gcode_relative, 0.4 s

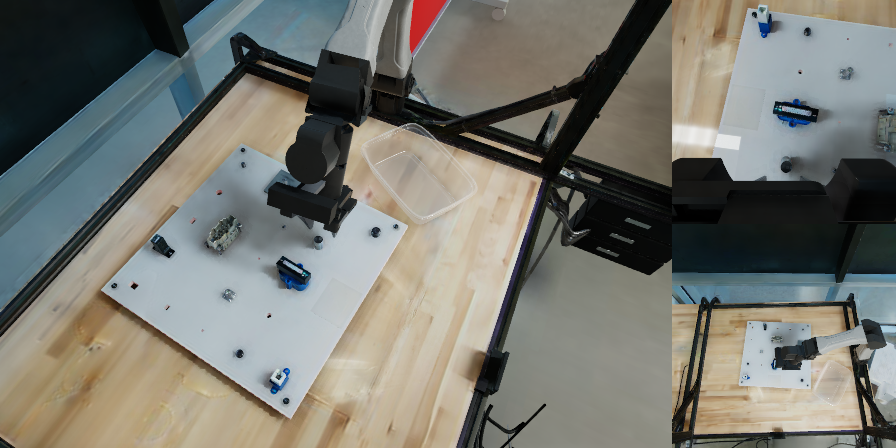R 381 32 72, 45 4 -89, 8 -100 0, 41. Camera 733 231 712, -48 -24 -84, -45 89 0

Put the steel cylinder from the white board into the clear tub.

G91 G1 X6.8 Y0.2 Z-11.3 A0.0 B0.0 C0.0 S41.7
